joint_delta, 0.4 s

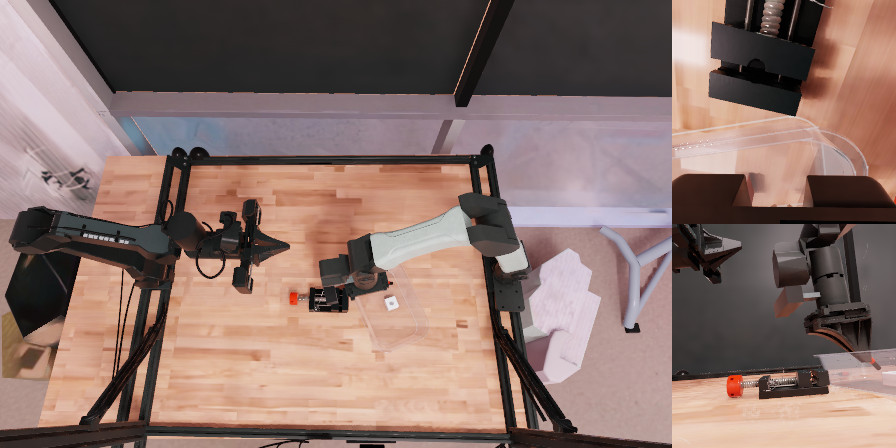R joints 7 119 86 -62 1 -5, 318 35 50, -10 -2 -99, 21 -98 0, 8. Camera 443 323 1084, 0 -40 -92, -100 -1 1

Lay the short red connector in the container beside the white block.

R497506488529497496492
